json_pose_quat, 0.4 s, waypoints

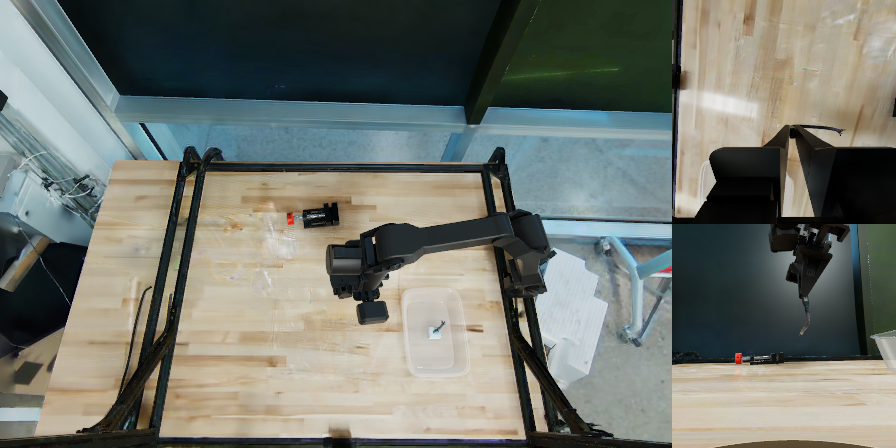R 426 55 140, 21 11 -97, 18 -98 -7, 5. Camera 476 306 1034, 0 -43 -90, -100 -1 0
{"arm": {"position": [0.426, 0.055, 0.140], "rotation": [0.044, -0.989, -0.085, -0.111], "gripper": 0.005}}

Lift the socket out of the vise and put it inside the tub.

{"arm": {"position": [0.300, 0.164, 0.134], "rotation": [0.031, -0.992, -0.088, -0.082], "gripper": 0.000}}
